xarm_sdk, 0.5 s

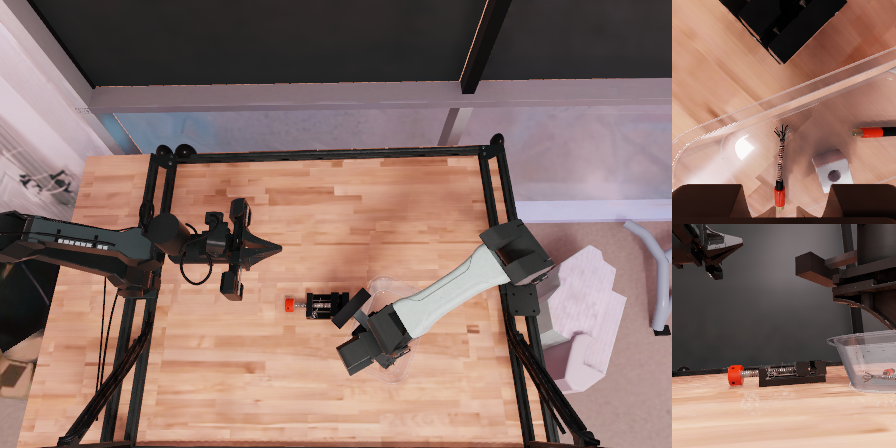R 317 186 41, 5 -13 -99, -70 -71 6, 17. Camera 427 323 1072, 1 -40 -92, -100 1 -1
arm.set_servo_cartesian([317.1, 186.5, 41.3, 176.7, -7.3, -44.2])
arm.set_gripper_position(201)

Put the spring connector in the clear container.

arm.set_servo_cartesian([284.4, 175.1, 142.6, 178.8, -19.7, -33.9])
arm.set_gripper_position(848)
